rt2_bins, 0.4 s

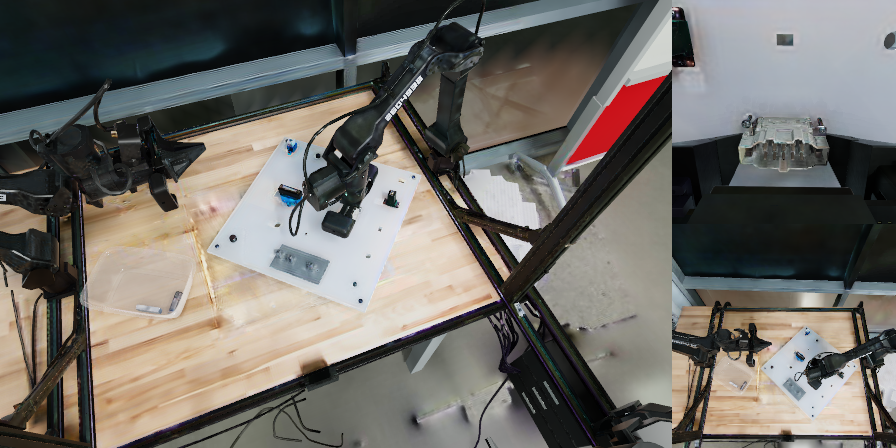R 282 76 61, 1 -6 -100, 69 73 -4, 64. Camera 494 562 856, -19 -50 -84, -94 35 0

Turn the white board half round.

0 119 113 129 127 123 186 183
